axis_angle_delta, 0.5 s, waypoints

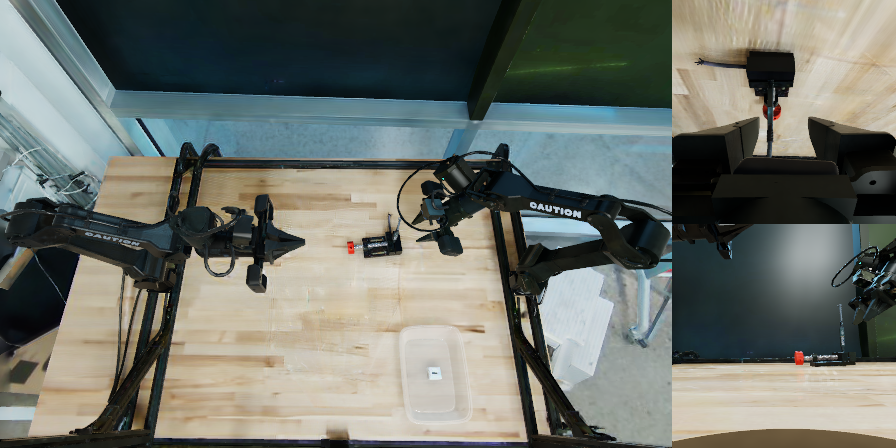R 269 -109 119, 61 11 -79, -16 99 2, 43. Camera 474 297 1031, 0 -42 -91, -100 0 0

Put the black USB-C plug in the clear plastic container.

position: 0.2 0.0 -1.9; rotation: -0.12 0.99 0.01 3.8; gripper: 4.2
